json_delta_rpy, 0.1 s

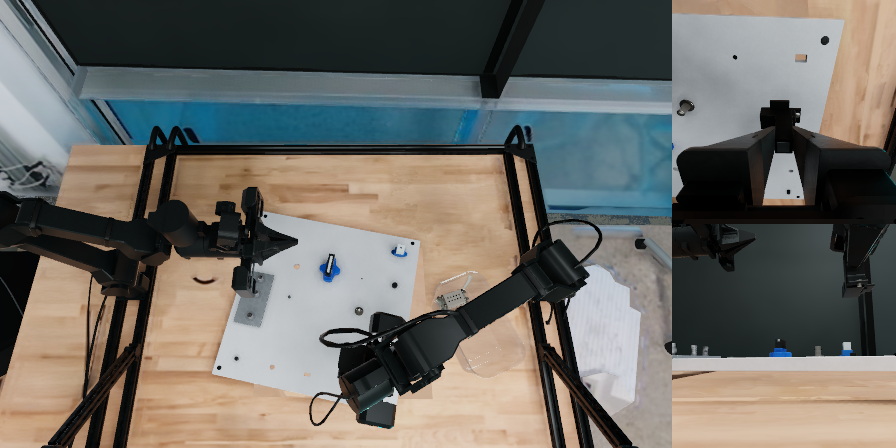R 399 200 124, 26 -5 -96, 16 99 0, 13. Camera 456 316 1024, 1 -42 -91, -100 -2 0

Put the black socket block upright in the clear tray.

{"arm": {"position": {"x": -12.9, "y": -3.5, "z": -1.1}, "rotation": {"roll": 0.0, "pitch": 0.0, "yaw": -1.3}, "grip": 0.00}}
